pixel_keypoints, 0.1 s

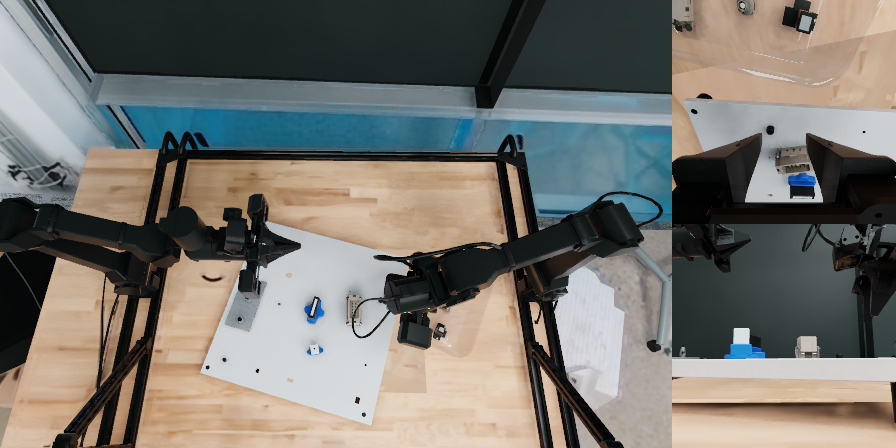R 151 174 935, -24 35 90, -21 89 -40, 43. Camera 1029, 0 -42 -91

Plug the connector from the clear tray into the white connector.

R625587513602583514594627513
